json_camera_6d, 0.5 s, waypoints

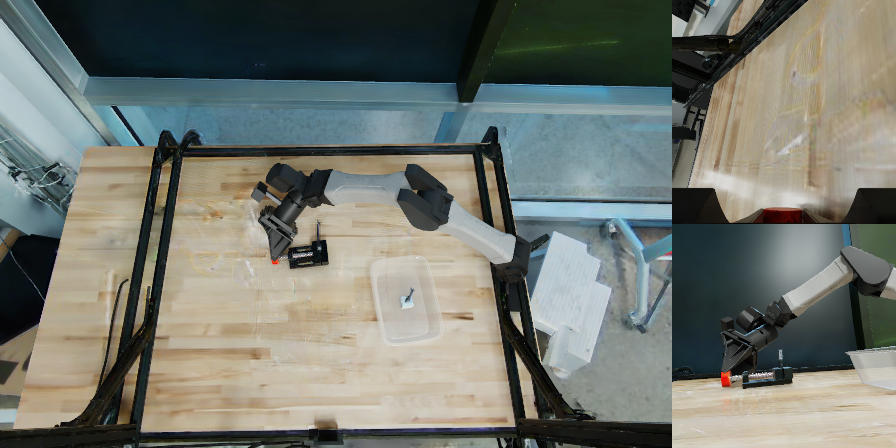R -154 78 1104, -62 76 18, -9 -30 95, 31. Camera 1072, 0 -40 -92
{"arm": {"position": [-0.154, 0.078, 1.104], "rotation": [-0.776, -0.577, -0.254, -0.089, -0.299, 0.950], "gripper": 0.031}}

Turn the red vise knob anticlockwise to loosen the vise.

{"arm": {"position": [-0.154, 0.075, 1.108], "rotation": [-0.795, -0.593, -0.126, -0.062, -0.127, 0.990], "gripper": 0.043}}
